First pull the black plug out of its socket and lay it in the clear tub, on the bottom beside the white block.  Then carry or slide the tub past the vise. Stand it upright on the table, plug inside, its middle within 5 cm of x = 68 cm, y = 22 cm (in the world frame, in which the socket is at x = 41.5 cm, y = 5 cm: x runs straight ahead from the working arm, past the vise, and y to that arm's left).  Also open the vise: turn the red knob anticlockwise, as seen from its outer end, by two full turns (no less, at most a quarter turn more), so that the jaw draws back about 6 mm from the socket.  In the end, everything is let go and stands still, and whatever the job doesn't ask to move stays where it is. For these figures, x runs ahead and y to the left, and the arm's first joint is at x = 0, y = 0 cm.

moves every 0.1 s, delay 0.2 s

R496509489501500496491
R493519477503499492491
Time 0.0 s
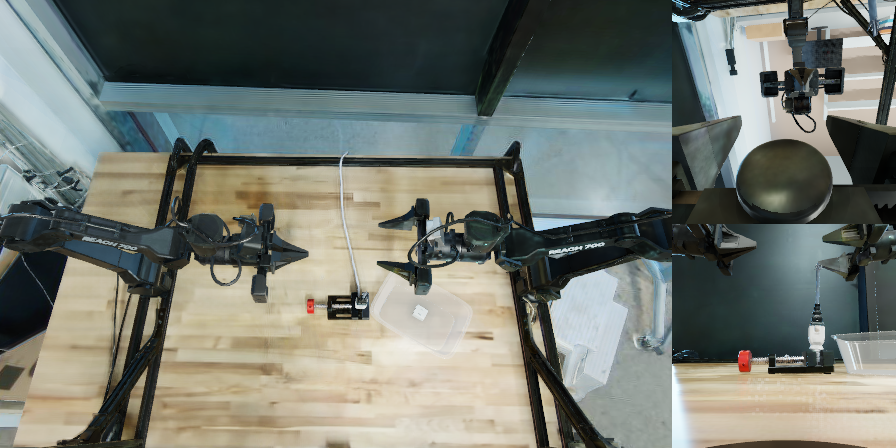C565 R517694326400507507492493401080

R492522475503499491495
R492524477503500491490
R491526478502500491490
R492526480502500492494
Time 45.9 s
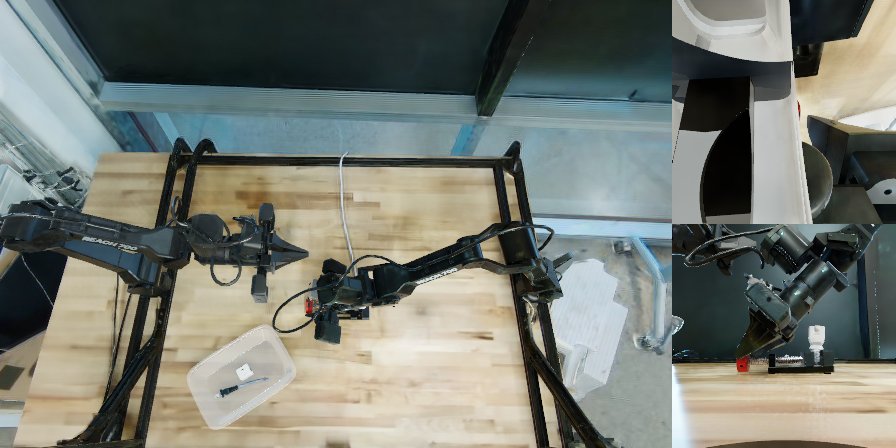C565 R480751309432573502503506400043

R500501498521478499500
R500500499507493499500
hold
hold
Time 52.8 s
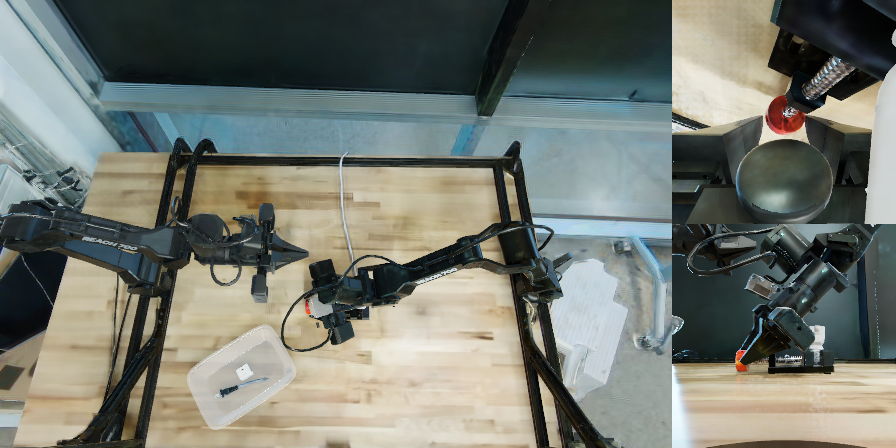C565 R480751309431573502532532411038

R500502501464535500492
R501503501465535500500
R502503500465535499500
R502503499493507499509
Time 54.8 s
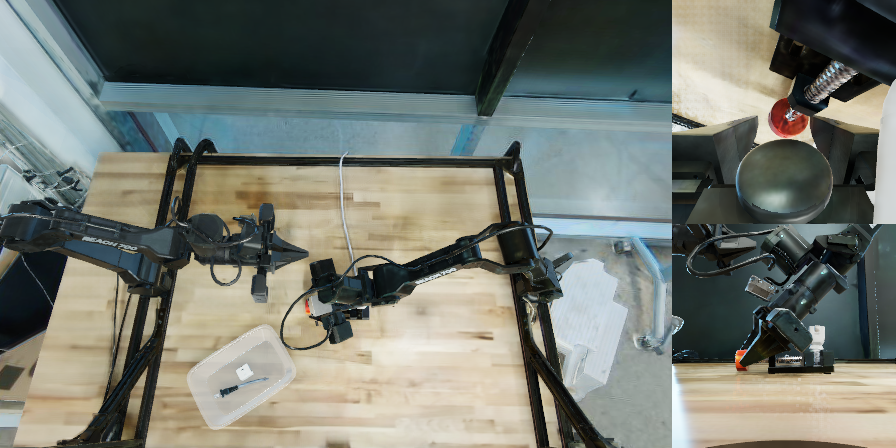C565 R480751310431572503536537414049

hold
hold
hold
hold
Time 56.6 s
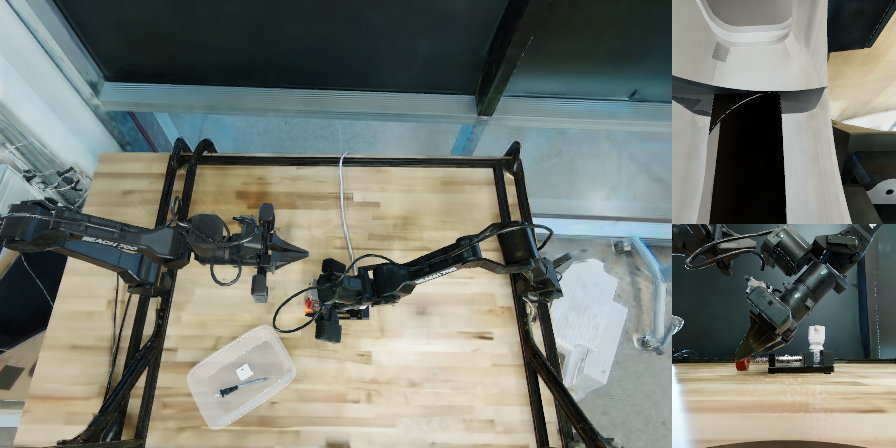C565 R480751309431572502504507400045

R500500501507494500488
R501501500479520500491
R500500501463535500493
R500500501464535500494
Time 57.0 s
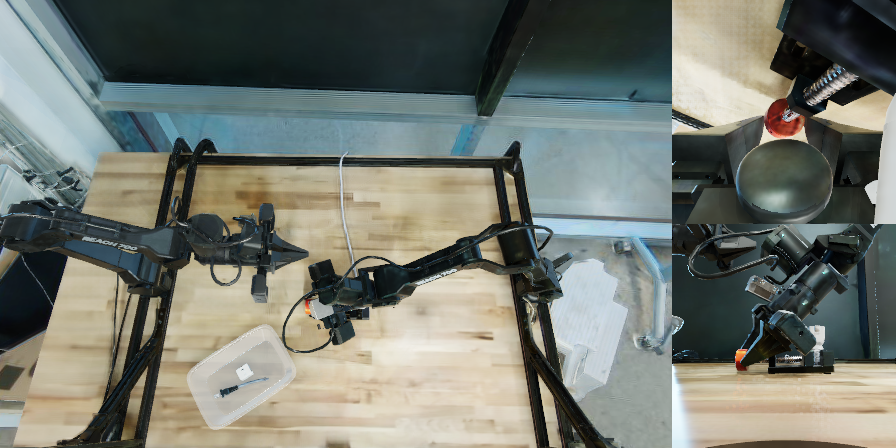C565 R480752309431572502518520404037

R499500501464535500504
R499500500464535500500
R499500501493507500508
R500500501522479500507
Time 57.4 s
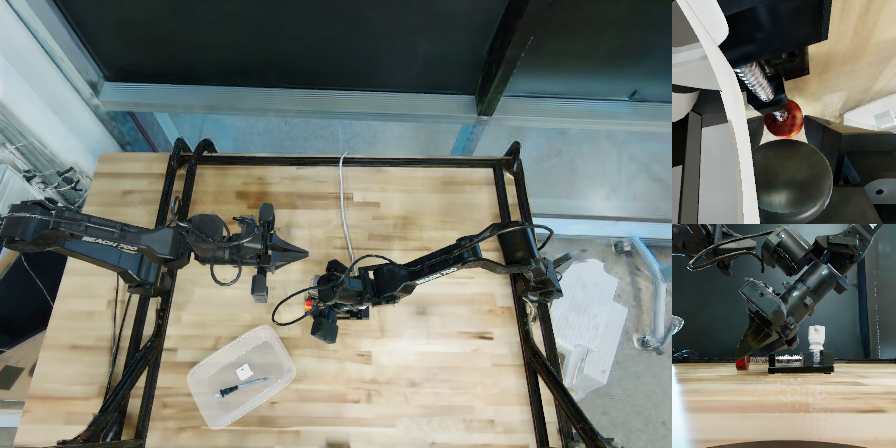C565 R480751309431573502468472409039

R500500501537465500500
R500500500536465500500
R500500500535466500494
R500500500536466500494
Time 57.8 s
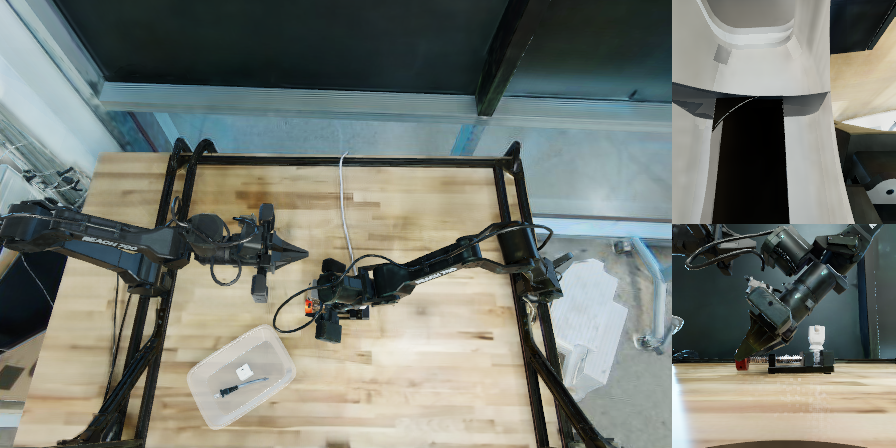C565 R480751309431572502504507400045

R500500501507494500488
R500500500479521500491
R499499501464535500493
R499500500464535500494
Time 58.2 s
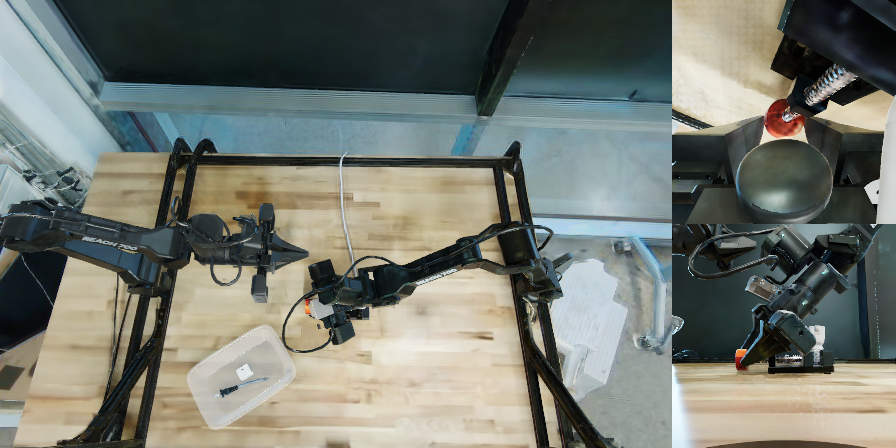C565 R480751309431573502517519403037

R500500501464535500504
R500500501464535500500
R500501501493507500508
R499500500522479500507
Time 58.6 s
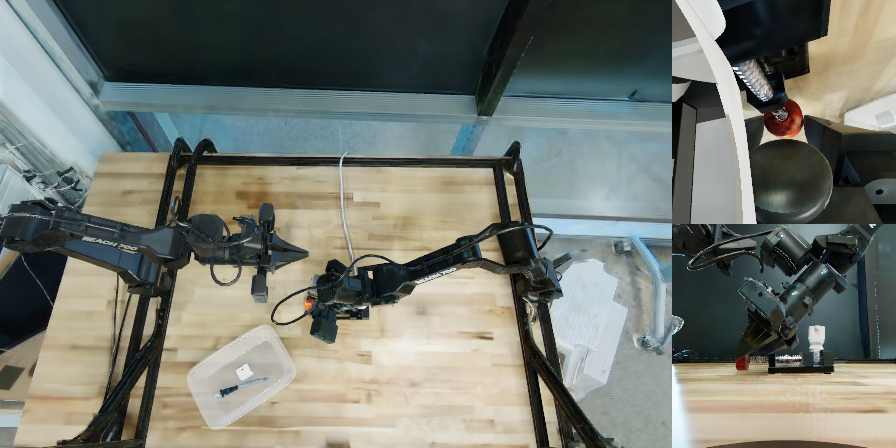C565 R480751309432573502467472410038

R500500501537465500500
R500500500536465500500
R500501501535466500494
R500500501535466500494
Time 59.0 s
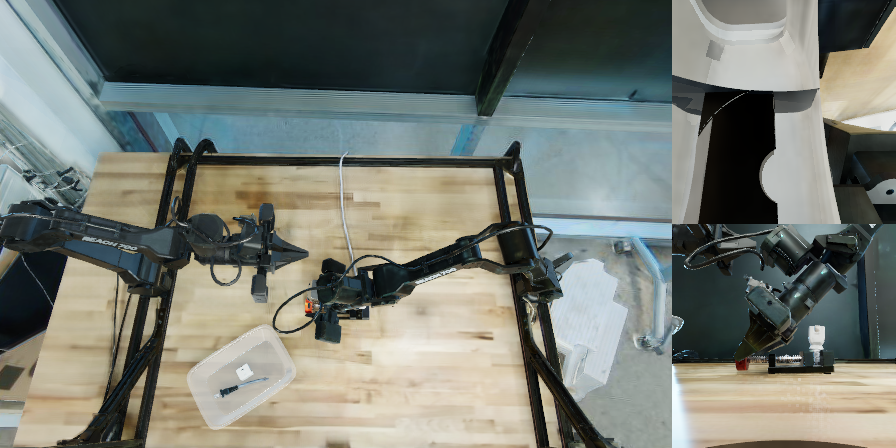C565 R480751309431573502504507400045

R500500500507494500488
R500500500479521500491
R500500501464535500493
R500500501464534500494
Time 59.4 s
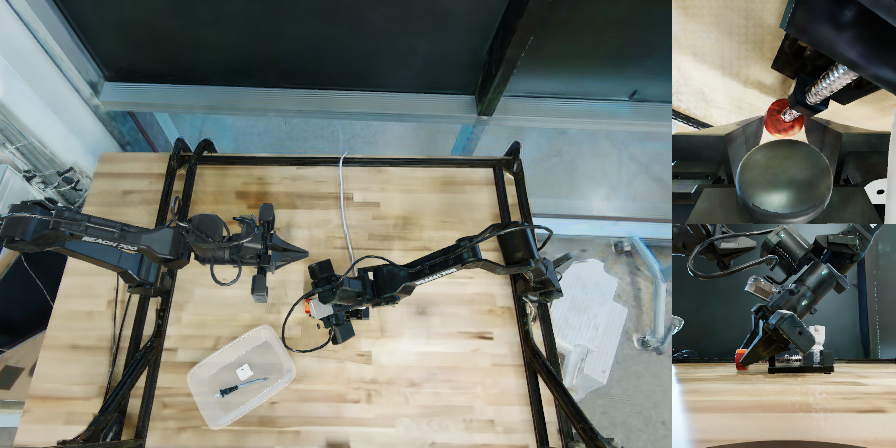C565 R480751309431572502517519403037

R500500500464535500504
R500501500464535500500
R499499501493507500508
R500500500522479500507
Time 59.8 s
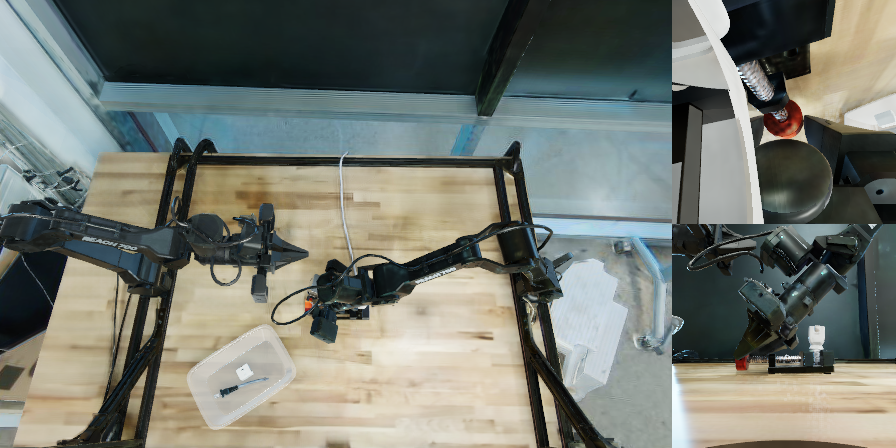C565 R480751309431573502467472410039

R500500500537465500500
R500500500537465500500
R500500501521480500500
R500500501507493500500
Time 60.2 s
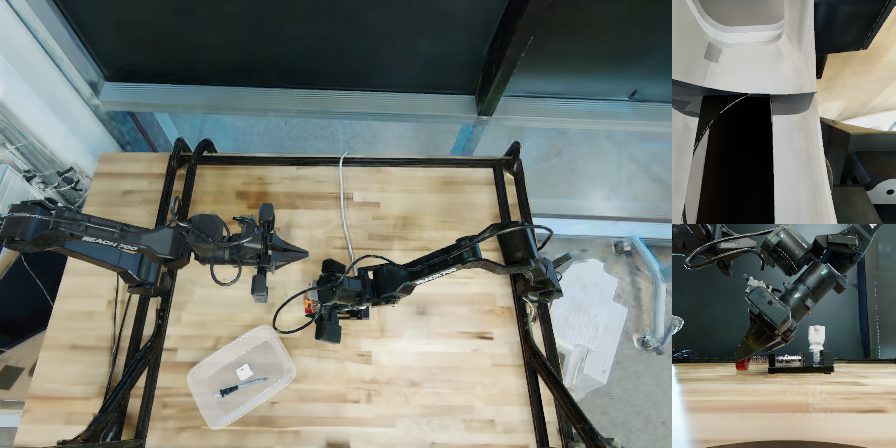C565 R480751309431572502504507400045

hold
hold
hold
hold
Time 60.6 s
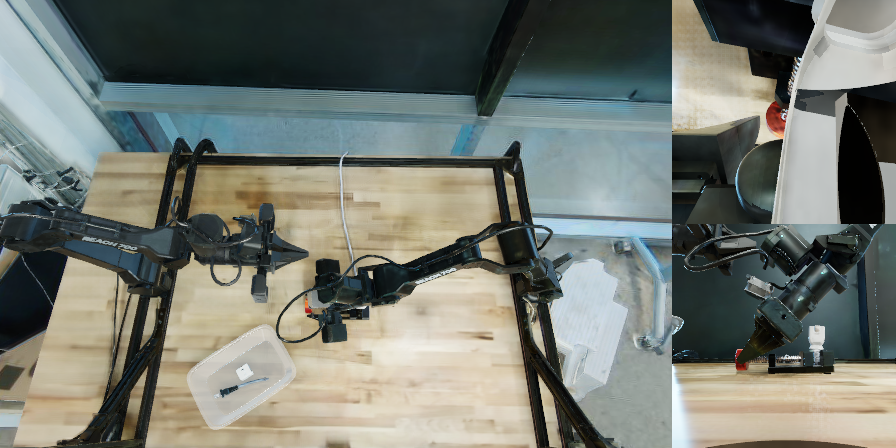C565 R480751310431572503511514402045

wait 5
R500501500514487500494
R500501500528473500494
R500501500508493500488
R500501500479520500491
R500499500463535500493
R501500500464535499494
